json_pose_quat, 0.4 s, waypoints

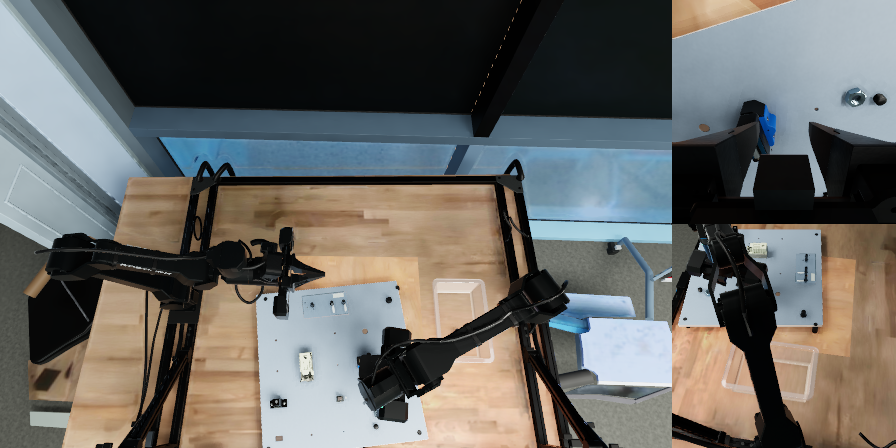R 389 196 96, 20 -1 -98, 10 99 2, 42. Camera 489 262 1089, 2 -41 -91, -100 -2 -1
{"arm": {"position": [0.389, 0.196, 0.096], "rotation": [0.102, 0.053, 0.993, 0.003], "gripper": 0.042}}

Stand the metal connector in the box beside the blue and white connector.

{"arm": {"position": [0.472, 0.243, 0.085], "rotation": [0.151, -0.049, 0.987, 0.005]}}
